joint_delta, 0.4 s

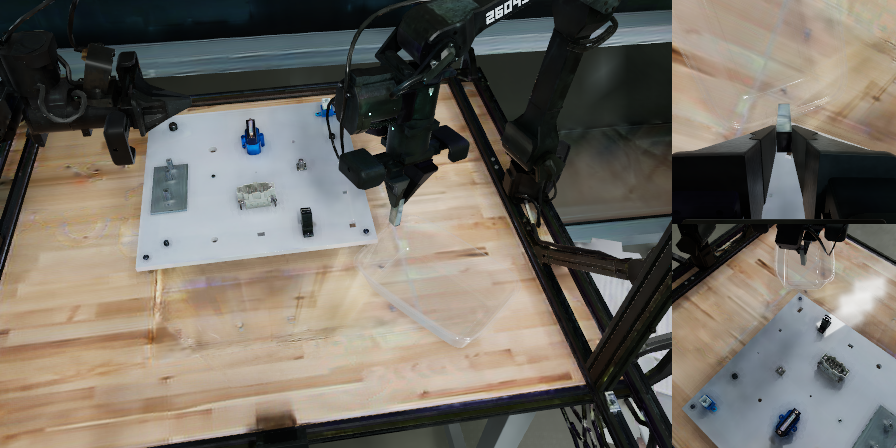R joints 20 85 70 -68 -5 87, 257 110 145, 9 13 -99, 91 39 14, 10. Camera 431 701 759, -9 -67 -74, -99 14 0

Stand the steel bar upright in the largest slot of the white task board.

R360499455580451470490
